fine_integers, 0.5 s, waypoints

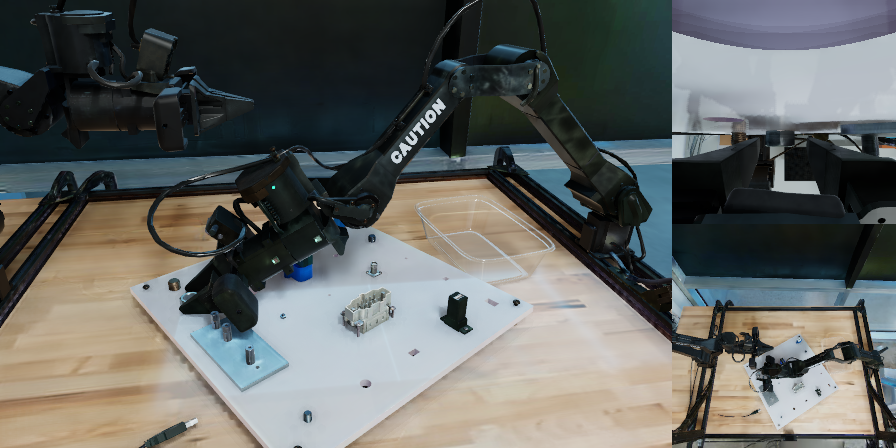R 626 62 42, 87 -4 -49, 5 100 0, 41. Camera 533 622 415, -15 -88 -45, -99 17 0
62565,6244,4189,547,20836,-294,4088

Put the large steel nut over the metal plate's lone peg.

62657,6174,3995,542,20838,-289,1016
